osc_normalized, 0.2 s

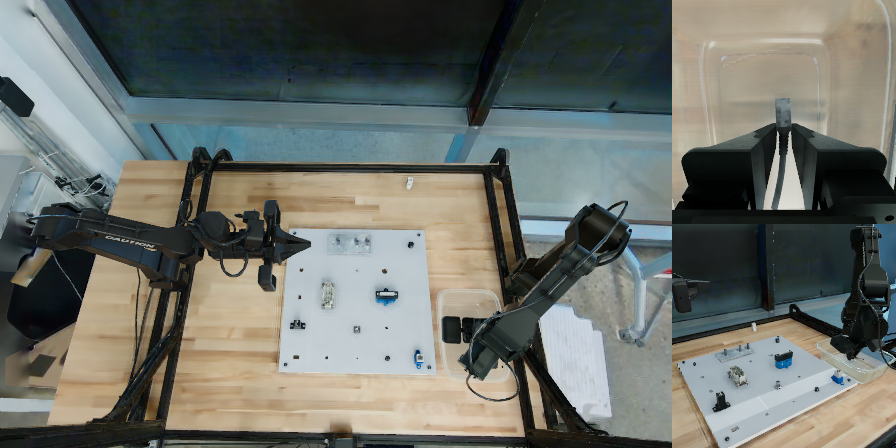R 136 120 29, 0 -20 -98, -100 2 0, 12. Camera 467 306 1038, 2 -43 -90, -100 -2 -1

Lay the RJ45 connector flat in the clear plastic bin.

[-0.001, -0.002, -0.032, 0.000, 0.000, 0.000, 1.00]
